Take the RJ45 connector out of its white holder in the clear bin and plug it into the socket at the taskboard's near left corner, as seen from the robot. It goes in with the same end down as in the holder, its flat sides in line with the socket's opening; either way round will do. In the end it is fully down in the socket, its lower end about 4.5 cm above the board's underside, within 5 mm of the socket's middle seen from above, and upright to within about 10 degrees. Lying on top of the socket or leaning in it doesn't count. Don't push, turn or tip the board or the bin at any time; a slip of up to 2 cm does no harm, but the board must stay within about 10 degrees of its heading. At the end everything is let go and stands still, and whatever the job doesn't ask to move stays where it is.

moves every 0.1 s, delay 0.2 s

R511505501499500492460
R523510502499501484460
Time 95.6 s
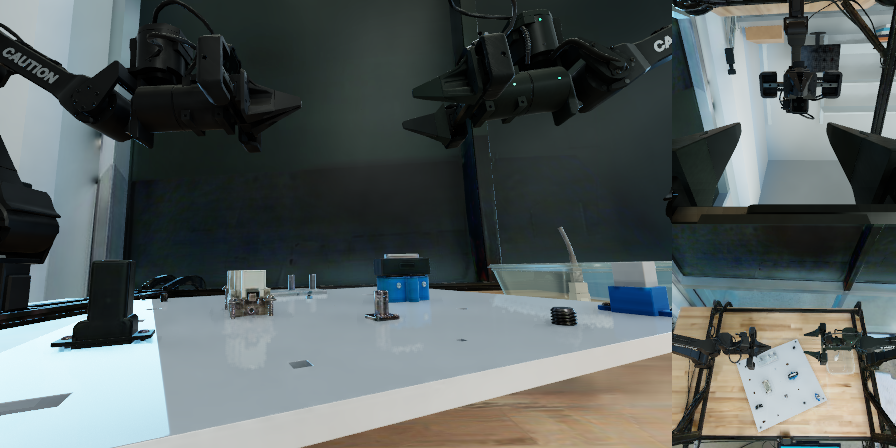C492 R527445350401510507493497400080

R529513503498501480466
R529515503498501479486
R528514503498501480495
R528515502498501480500
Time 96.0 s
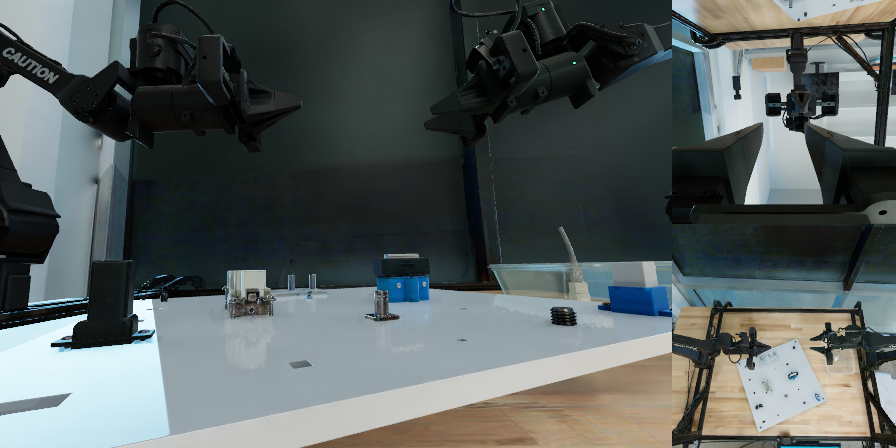C492 R535449351405530507491496400036

R528515502498500480500
R529515503498500479500
R529516502499501479500
R528517502499501479500
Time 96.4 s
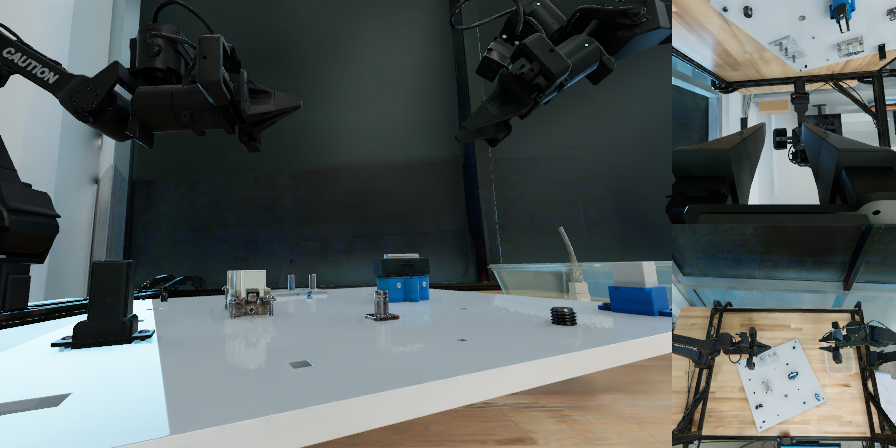C492 R546454352415552507489496401033

R527517502498500480500
R527517503498501480500
R526518502498501480500
R526519503498501480500
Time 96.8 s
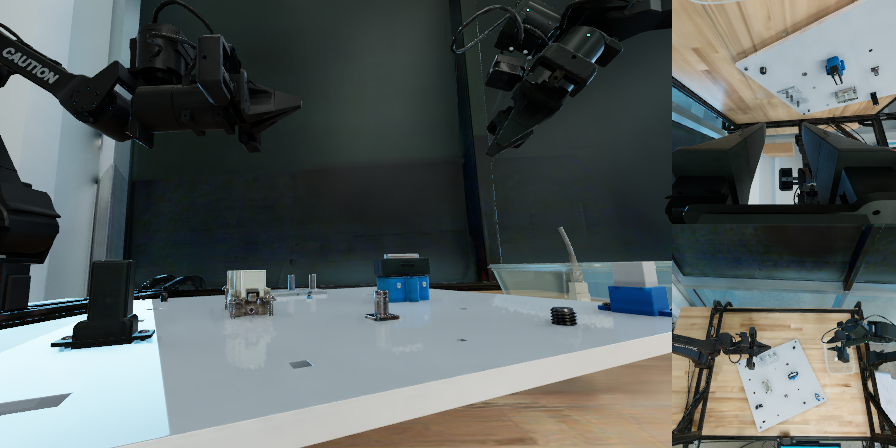C492 R557460353433574506487497401033

R526520503498501479500
R525520502498500479500
R524521502498501480500
R522522502498501480500
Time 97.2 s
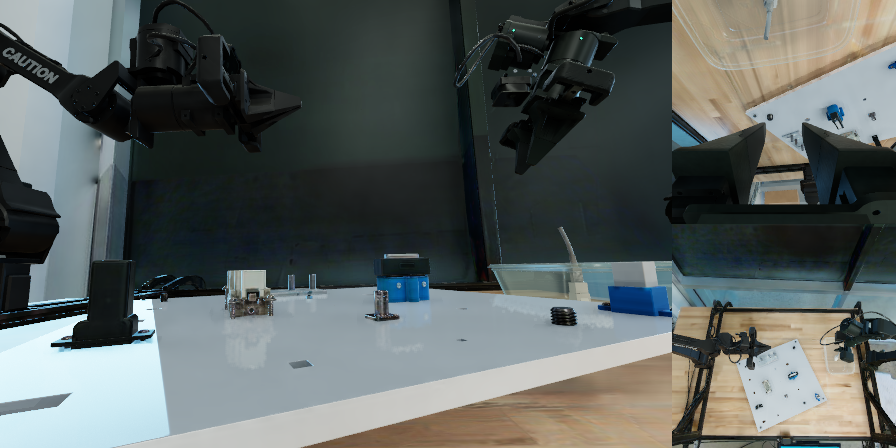C492 R569468354460591504485497401033

R513514501499500488500
R511514501500500489500
R510515500499500489500
R510516500499501488500
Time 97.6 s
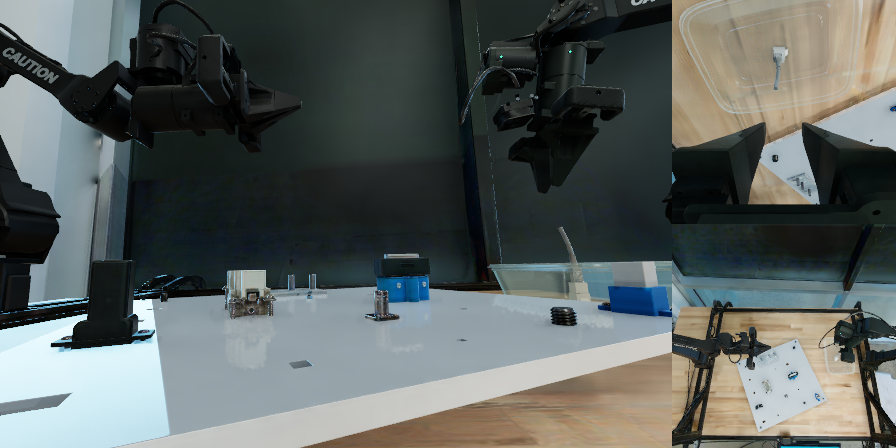C492 R576475354481598502484499401033

R507510500499500492500
R505509501500500494500
R503509501500500496500
R503510500499500496500
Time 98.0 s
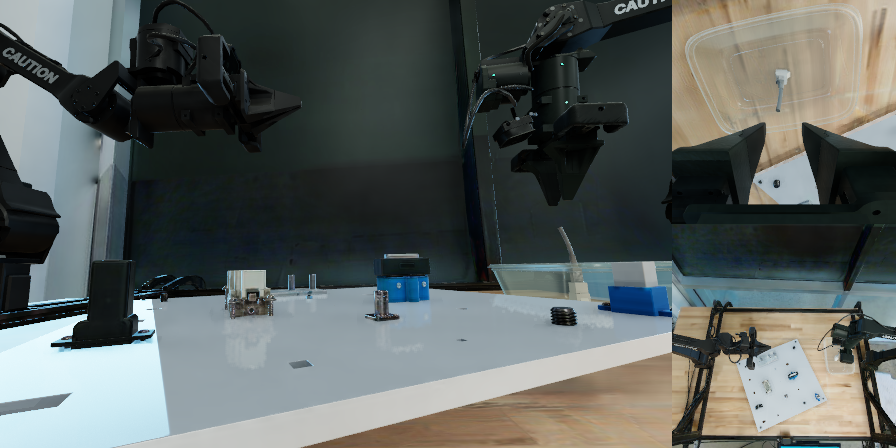C492 R580479354494600501484500401033

R502508500499500497500
R501507500500500497500
R501506500500500497500
R502507499499500497500
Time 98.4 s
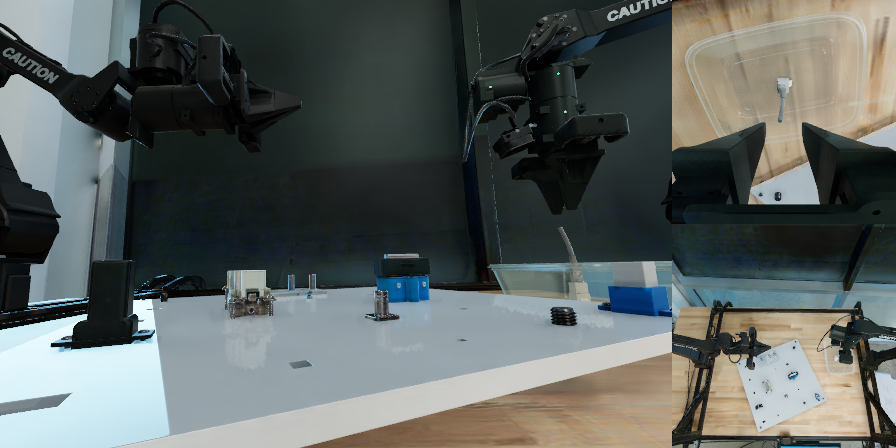C492 R581483355498600500483500401033

R502506500
R501503500
hold
hold
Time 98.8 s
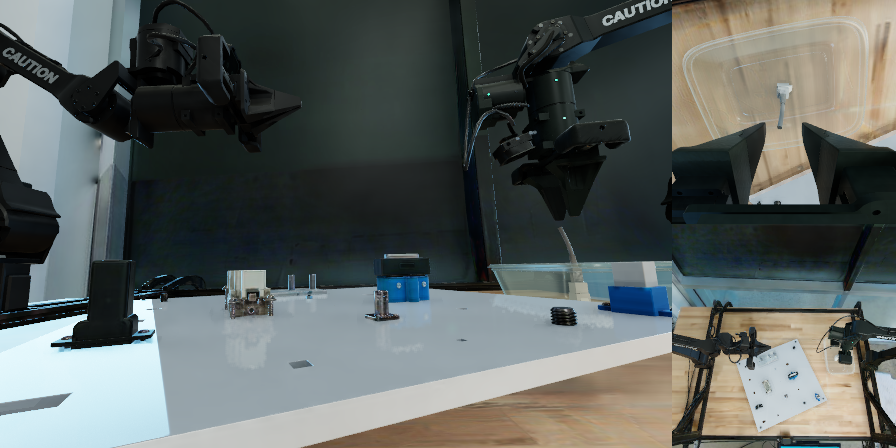C492 R581485355501600500484500401033

hold
R500509500500499499500
R500517500500498499500
R499524499500498500495
R500525499500499500495
R500521500
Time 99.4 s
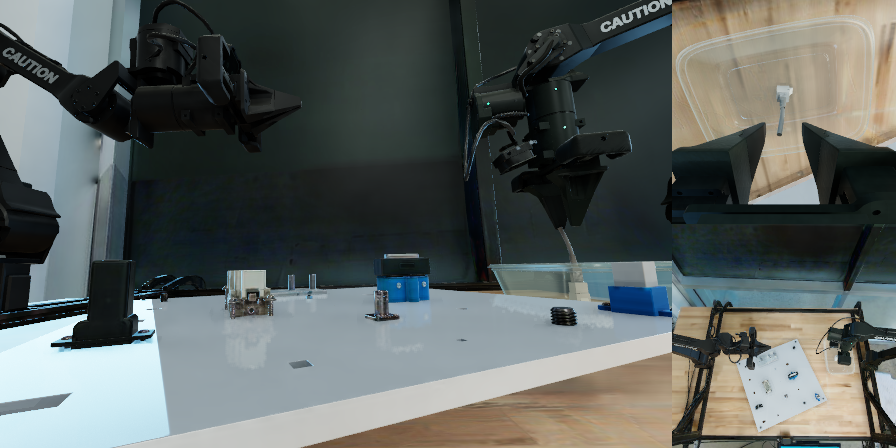C492 R581489355502600500485500401032

R500517500500500500495
R500515500500500500495
R500513500
R500510500
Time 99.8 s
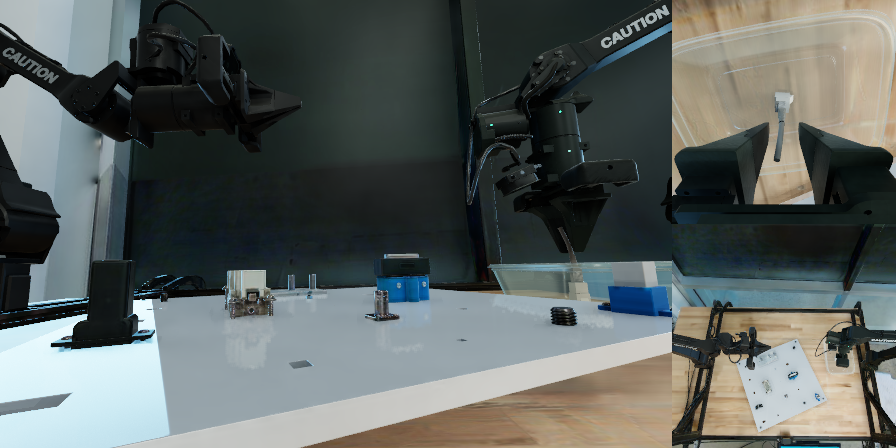C492 R581496354502600500485500401027

R501506500
R501505500
R500506500
R500506500
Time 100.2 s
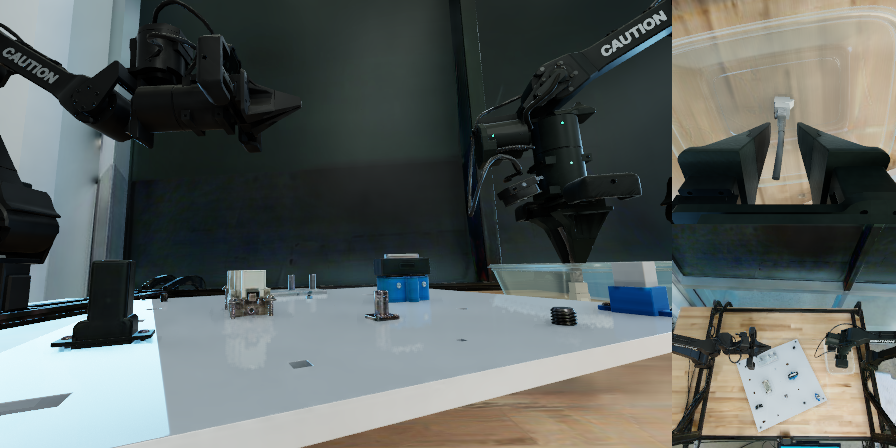C492 R582500354502600500485500401024

R500506500
R500504500
R500504500
R500503500
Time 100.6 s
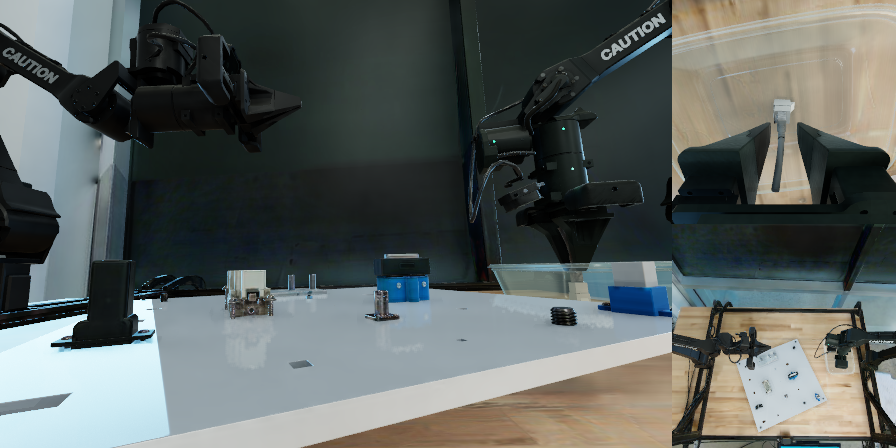C492 R582503354502600500485500401024

R501503500500500499475
R501501500500500499475
R500500500500500500488
R500500500500500500492
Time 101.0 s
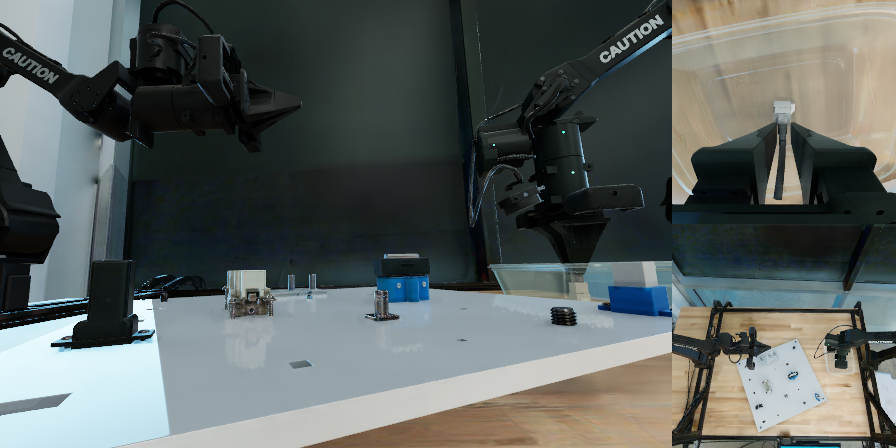C492 R582504354502600500485500401010

R500500500500500500492
R500500500500500500492
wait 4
R500498500
R500496500
R499492500
R499490500
R498483497500498501492
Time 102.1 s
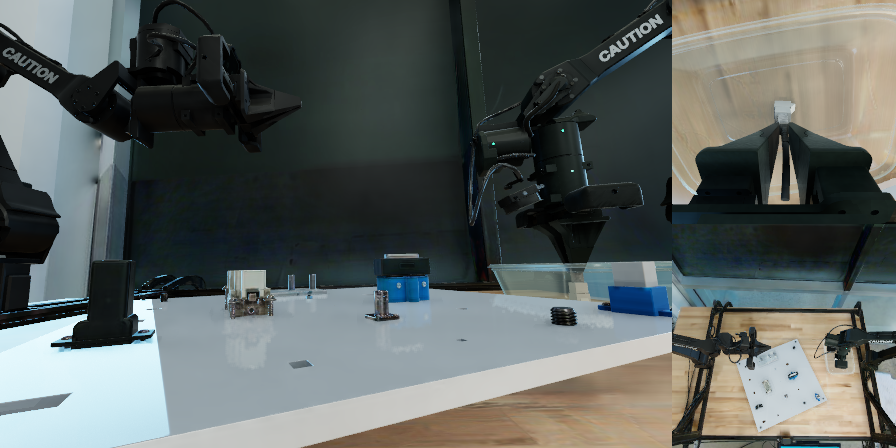C492 R582503354502600500485500401008

R496477494500496500492
R489476484500494500492
R484478477500493500492
R483486476500494501492
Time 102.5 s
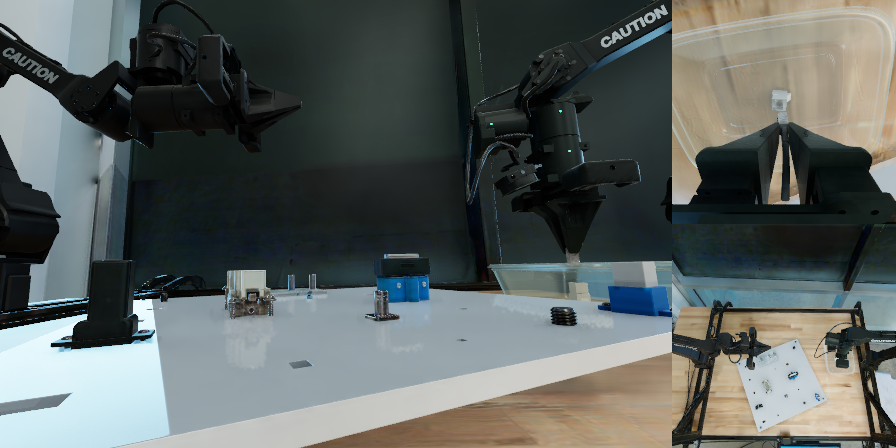C492 R580497353502600500488500401008

R486493481500496500492
R489496485500497500492
R491497488
R494498490499498500492
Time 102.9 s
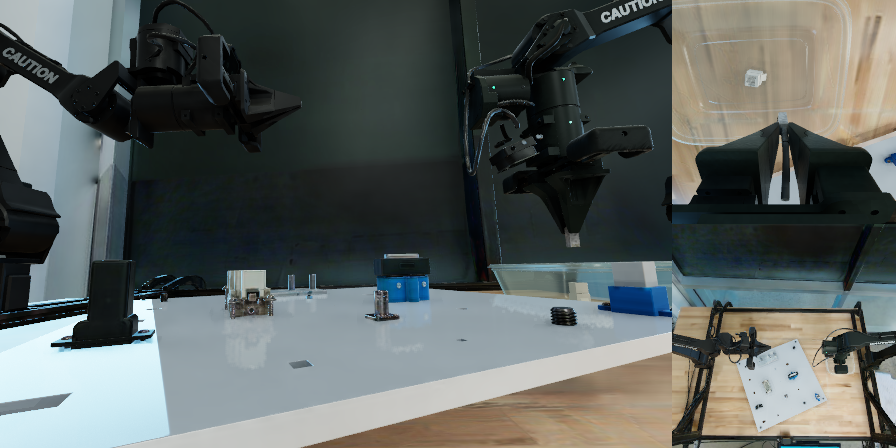C492 R574490344502600500497500400008

R495499492
R495499493500498500492
R496499494
R496499495
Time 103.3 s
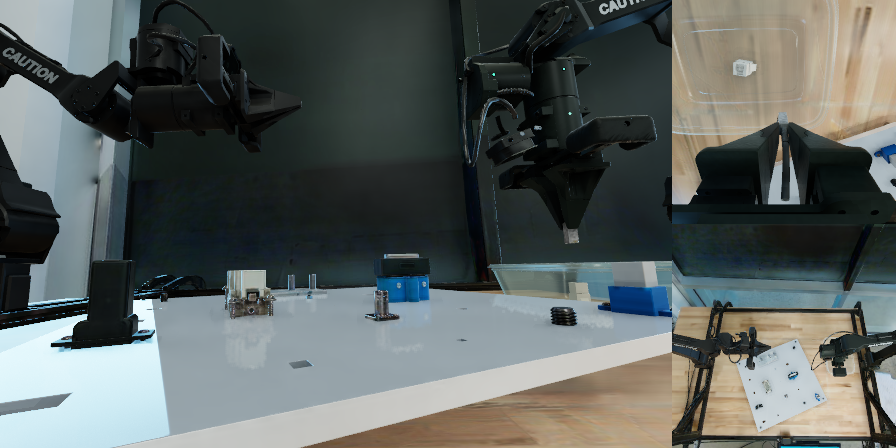C492 R571490341502600500499500400008

R497500495
R497500495500499500492
R497500496
R498500498
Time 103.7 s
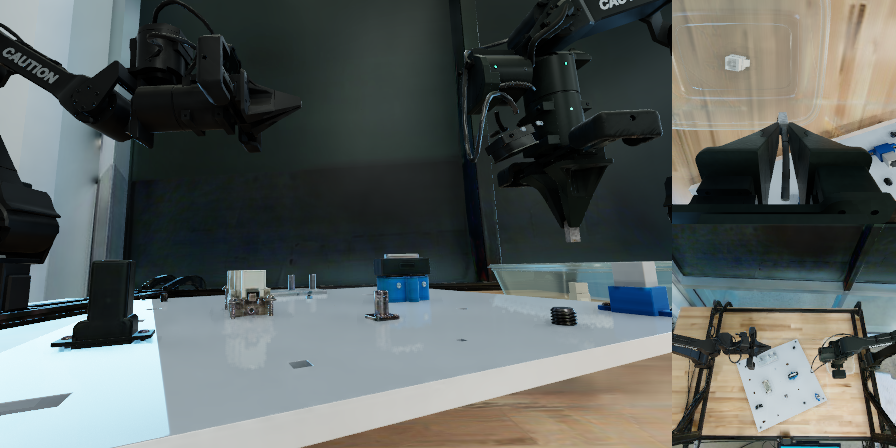C492 R570490339502600500501500400008

R500500500
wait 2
R493499490502497499492
R486499479504494498492
R482499472506492497492
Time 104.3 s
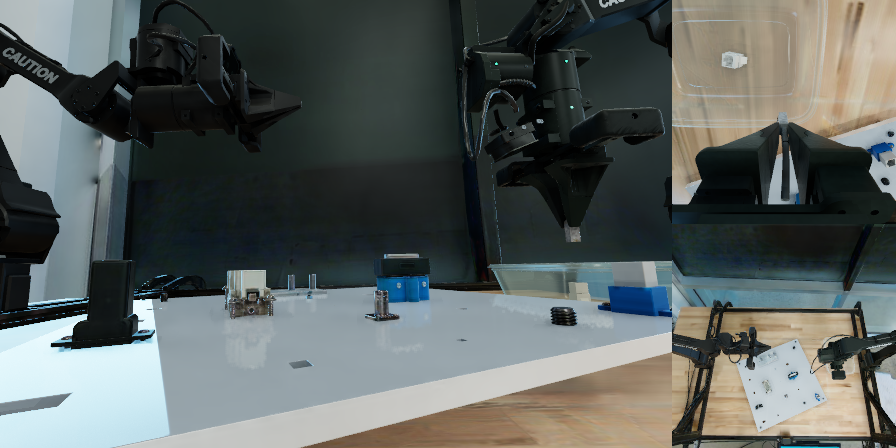C492 R569489337502600501502501400008

R481500470506492497492
R484500476505493498492
R484500476505494498492
R482500473506493497492
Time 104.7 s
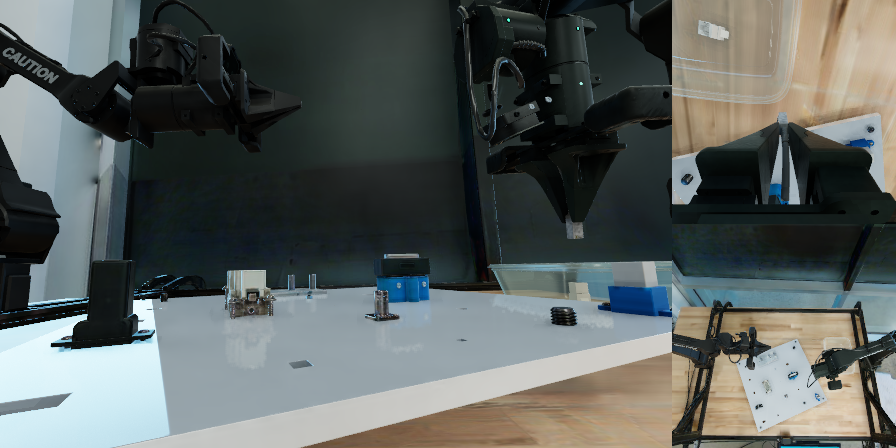C492 R562489327505599508513508401008

R483500474505493497492
R483501474505493497492
R483501475505493497492
R485501477505493498492
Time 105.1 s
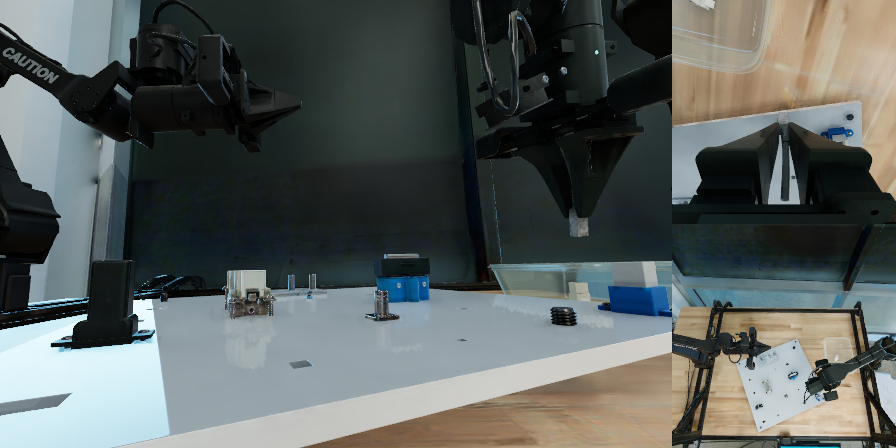C492 R556489318507599515521513403008

R488502482504495498492
R490503485503496499492
R492503488502497499492
R494503491502497499492
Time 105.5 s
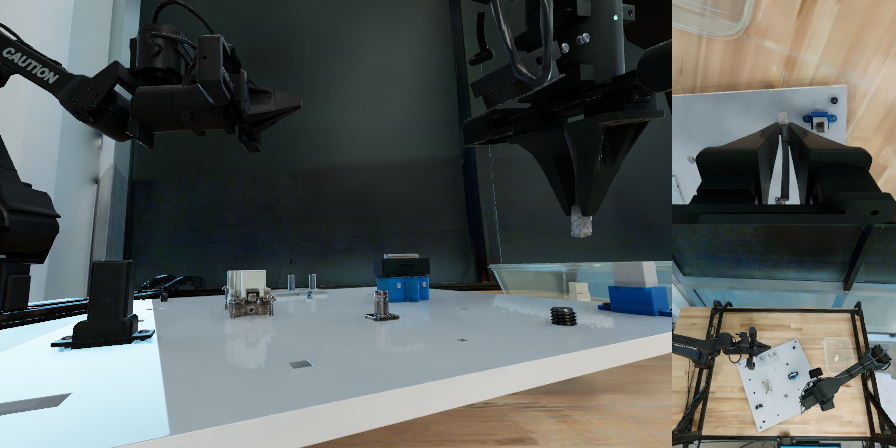C492 R550490309509597522530519407008

R496502493
R497503495502499499492
R497503496501499499492
R497504496501498499492
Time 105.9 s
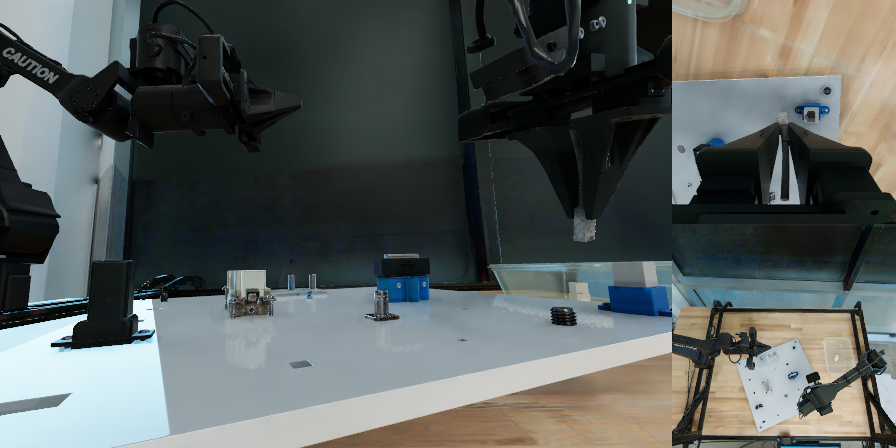C492 R547491305509596525534521408008

R497504495
R497504496501499500492
R498503496501498500492
R499502498
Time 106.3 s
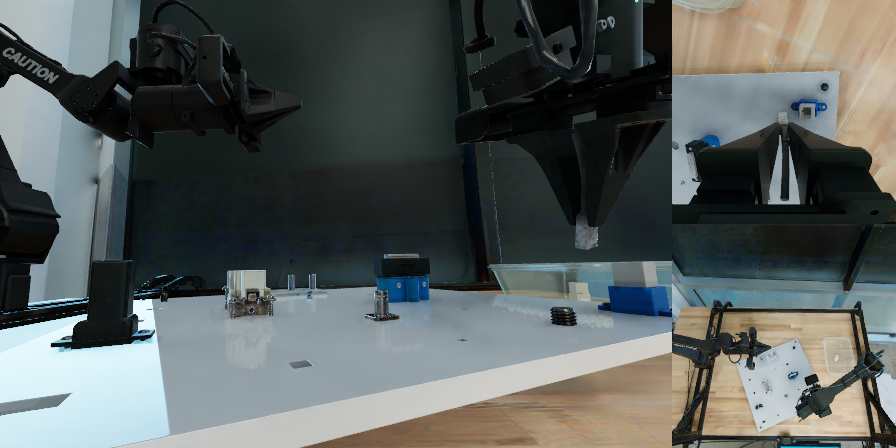C492 R546493303510596527536522409008

hold
hold
hold
hold
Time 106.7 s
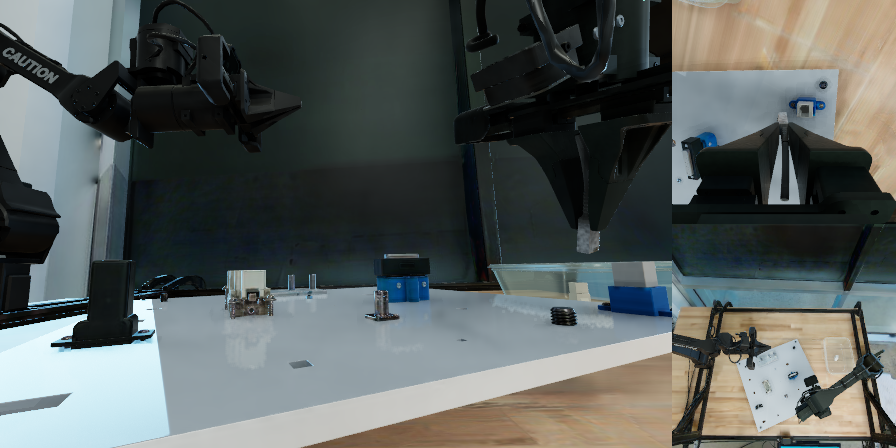C492 R545494302510596528537522410008

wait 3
R502500497
R505500494
R508500492
R508500493
R506500495
R504500497
R503500498
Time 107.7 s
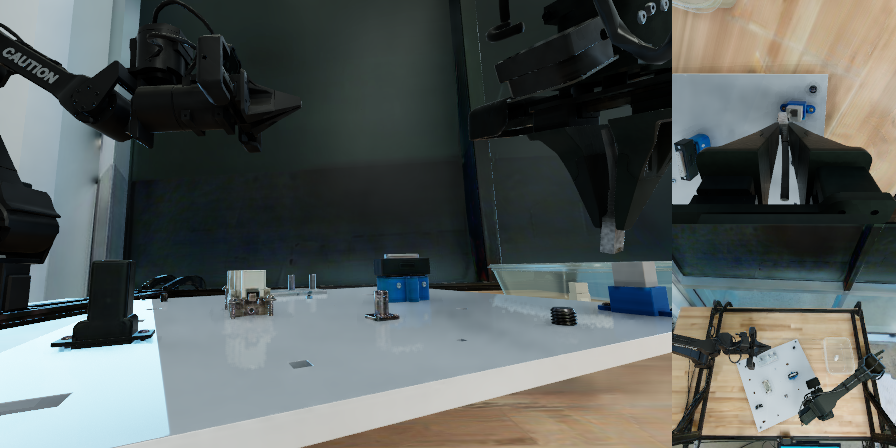C492 R548494300509595529538523410008

R501501499
R500503499
R500504500
R501504500500500499492
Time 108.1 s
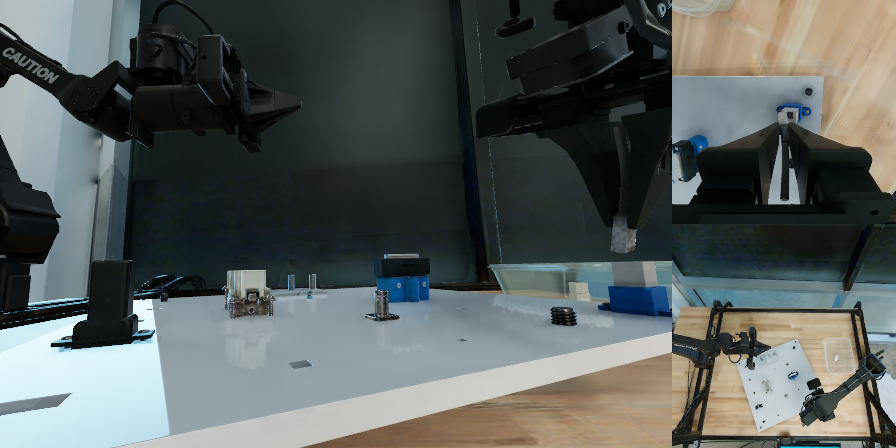C492 R549494299509595529538523410008

R501503500
R500503500
R500502498
R499502496
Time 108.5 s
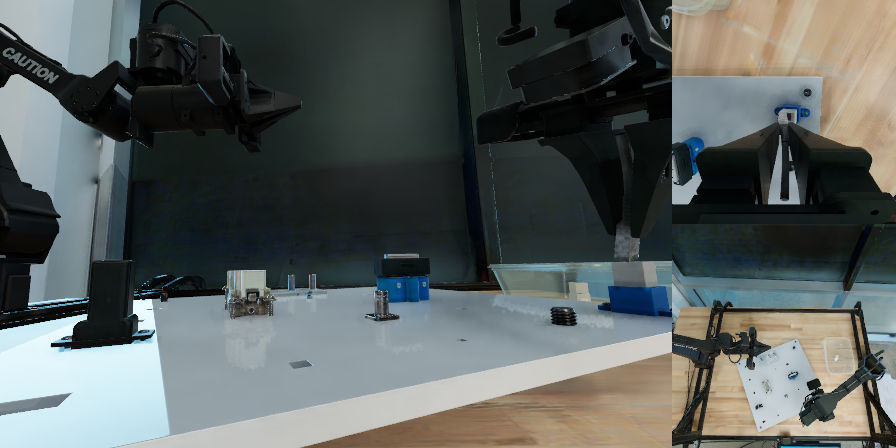C492 R549495299510595528538523410008

R498501496
R498500496
R499500496
R499501497
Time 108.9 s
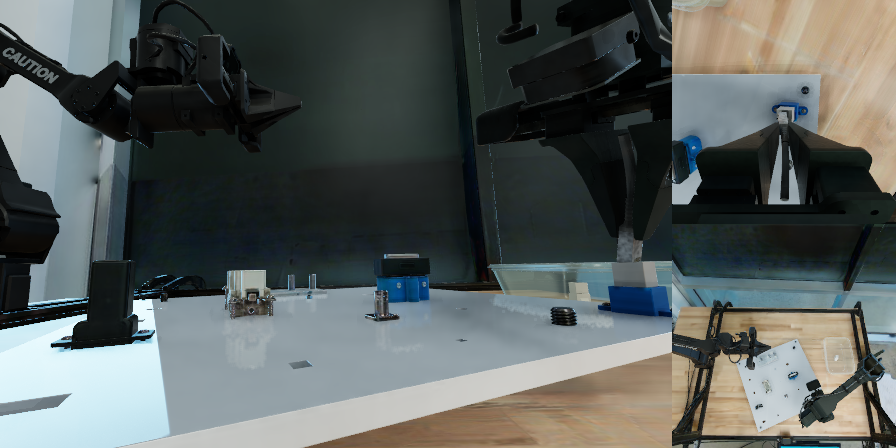C492 R548496298510595528538523410008

R499501499496501502492
R499502500493500503492
R500503502488500504492
R501503503484499505492
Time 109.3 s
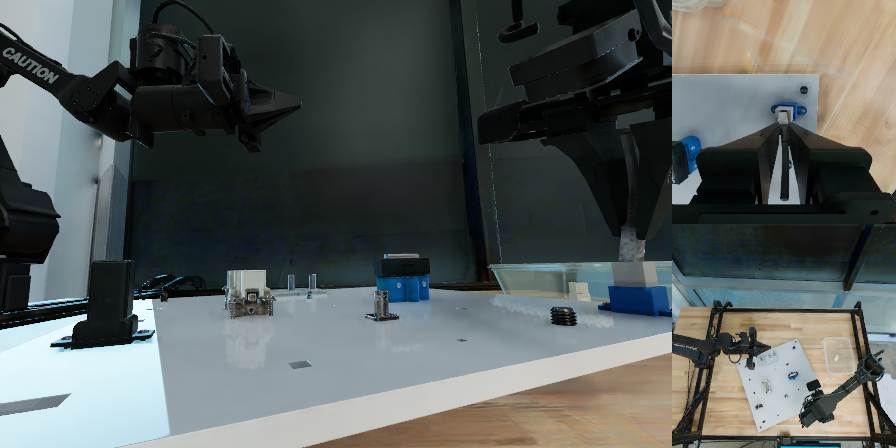C492 R549496298510596527537521410008

R501504503483500506492
R501504503485500506492
R500503502491500504492
R500503500496500501492
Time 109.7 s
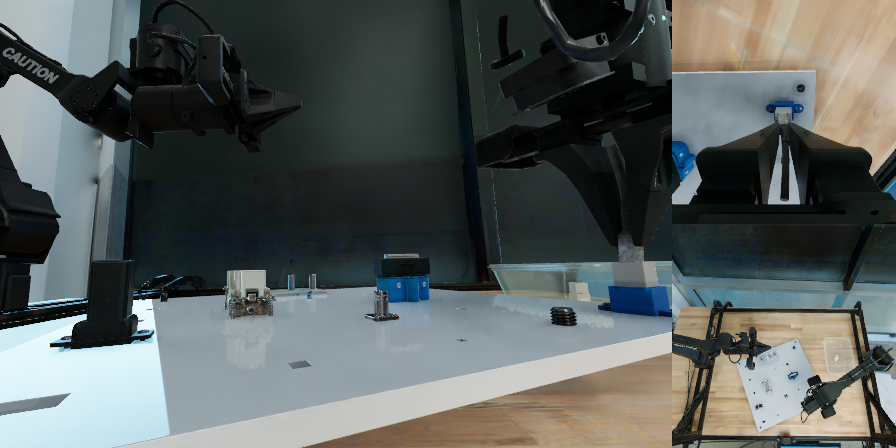C492 R549497299504600508537506407008

R499504500
R501506501
R500507501
R500504500
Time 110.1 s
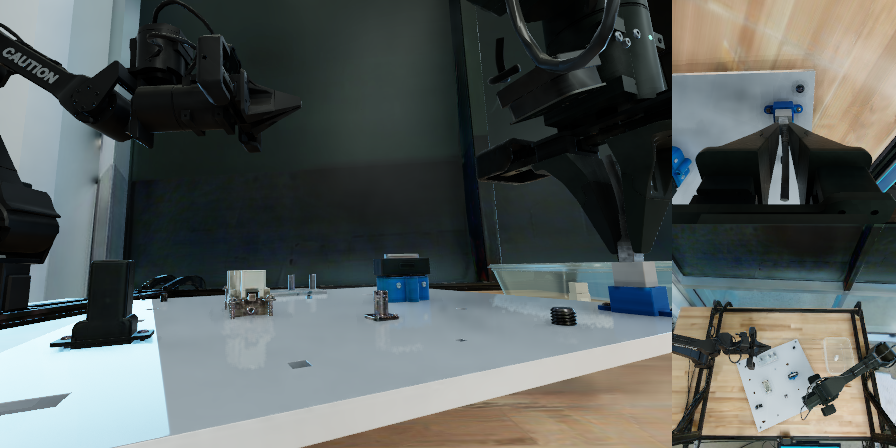C492 R549498299500600500536500407008

hold
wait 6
R500501500500500500516
R501501501500500500516
R500500500500500500516
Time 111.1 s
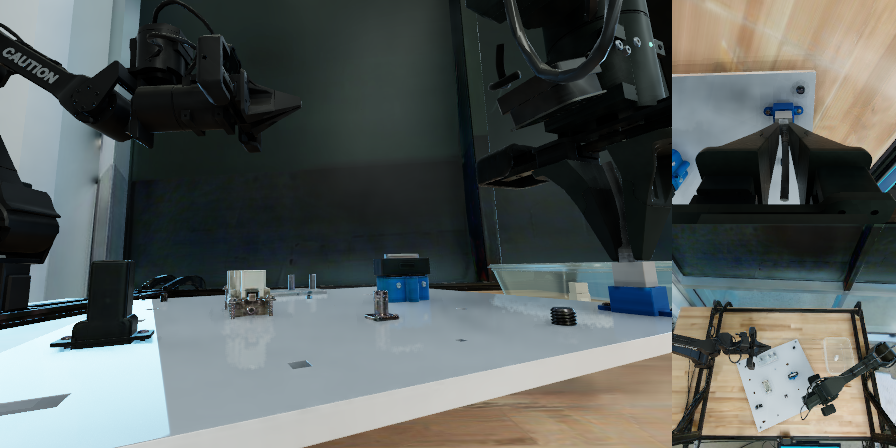C492 R549499299500600499536499407009

R500498500501500500505
R500491500500500500506
R500486500
R500475500
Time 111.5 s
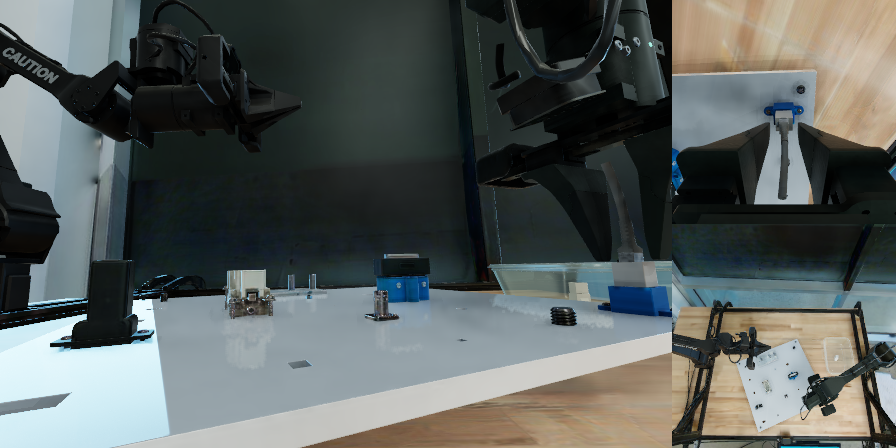C492 R549499299500600500536500407026

R500467500
R500462500
R500462500
R507470504
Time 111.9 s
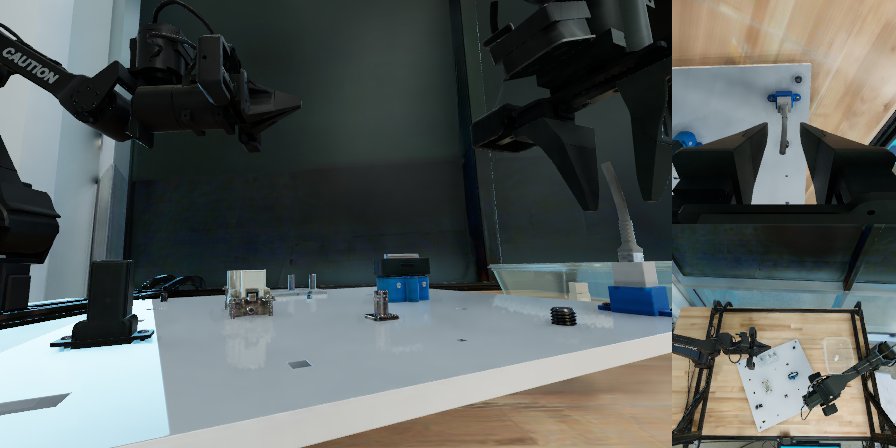C492 R548489299500600500536500407029

R514478508
R521489517
R524495522
R523499522
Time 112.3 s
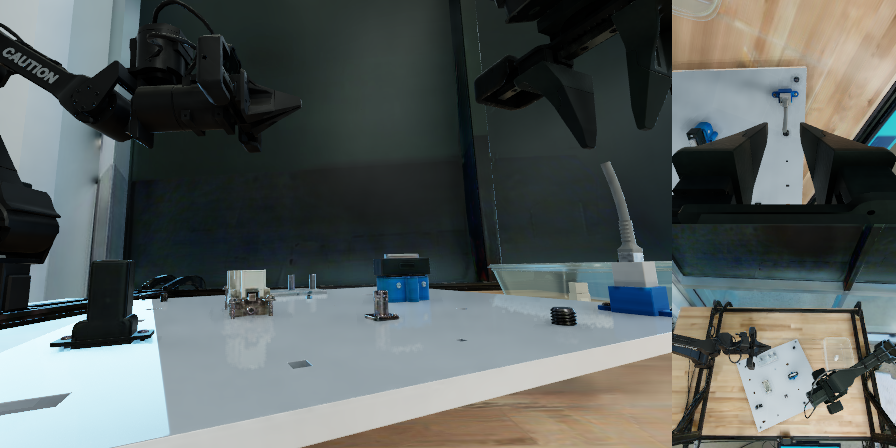C492 R552477302500600500536500407029

R517498516
R513497513
R512497511
R510497509
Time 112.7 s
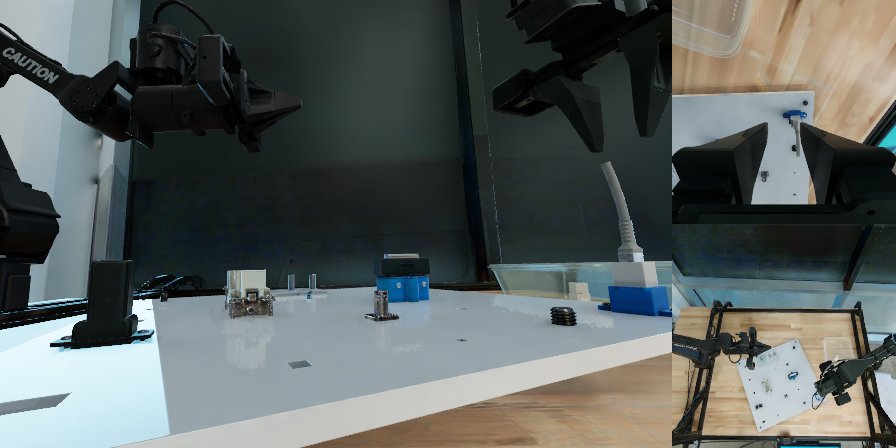C492 R560476309500600500536500407029

R508497507
R507498506
R506499505
R505499504
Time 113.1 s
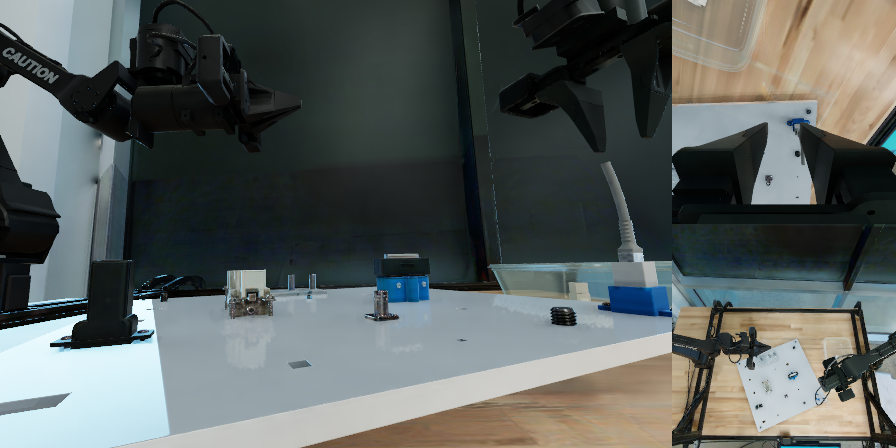C492 R564475313500600500536500407029

R504499504
R504499504
R505499504
R504499502
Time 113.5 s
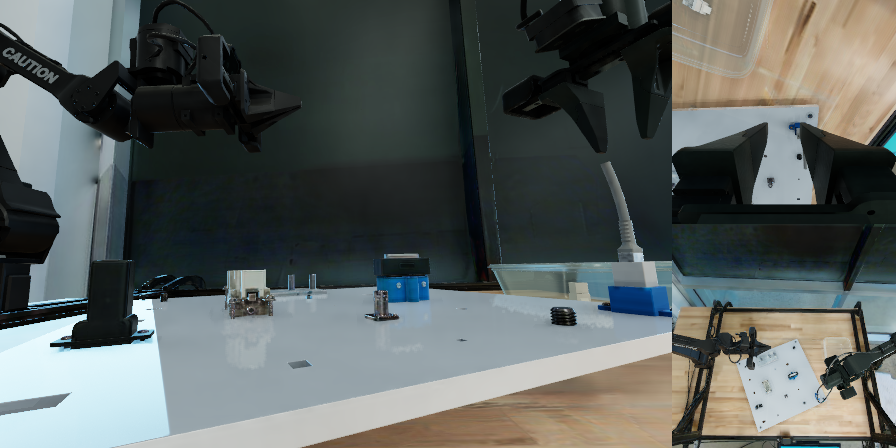C492 R565474315500600500536500407029

hold
hold
hold
hold
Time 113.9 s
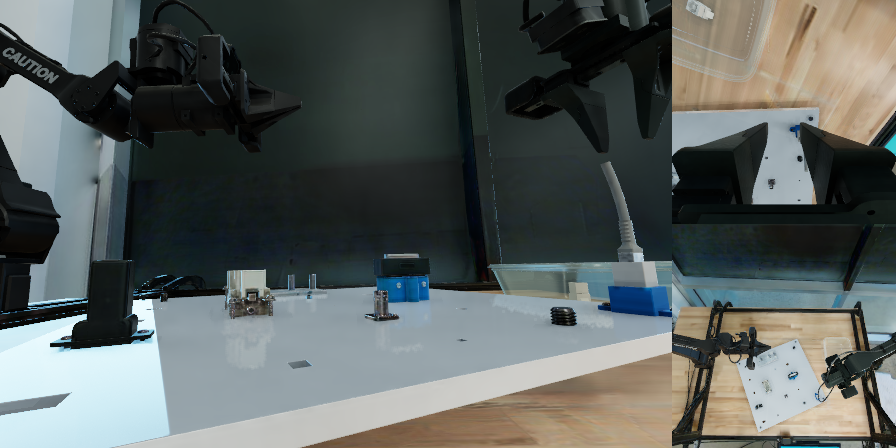C492 R567474315500600500536500407029

hold
hold
hold
hold
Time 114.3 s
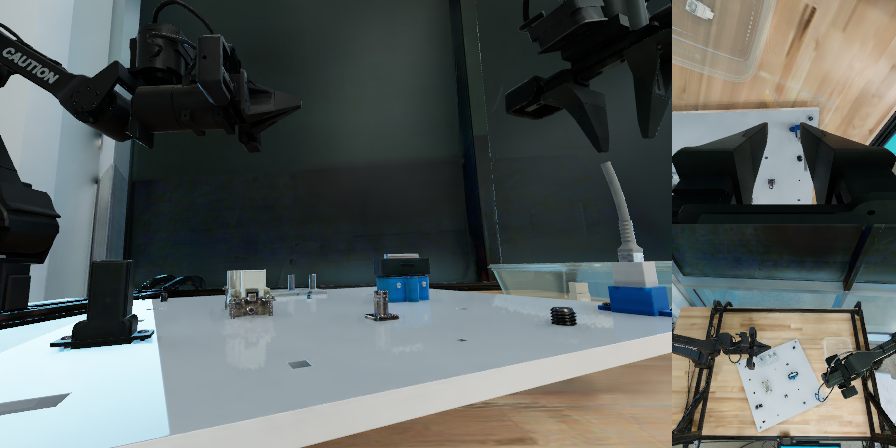C492 R567474315500600500536500407029

hold
hold
hold
hold
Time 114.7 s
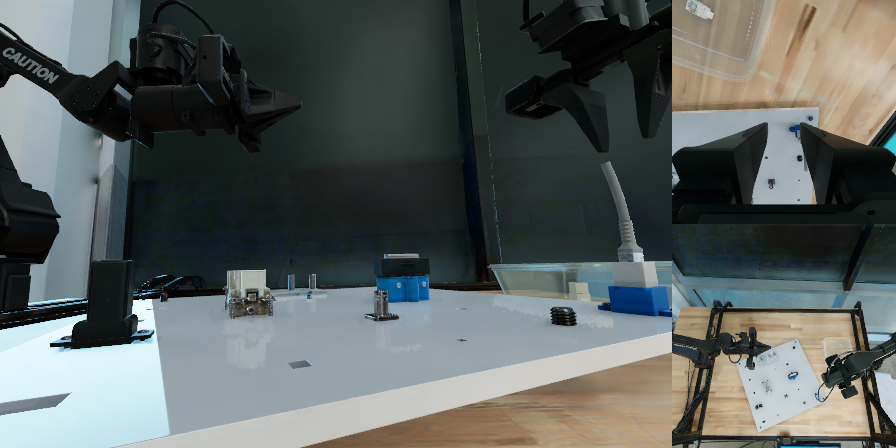C492 R567474315500600500536500407029

hold
hold
hold
hold
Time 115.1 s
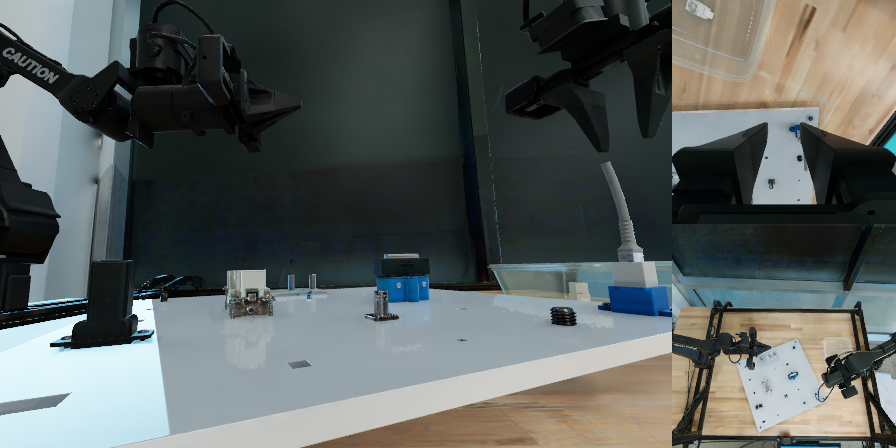C492 R567474315500600500536500407029

done
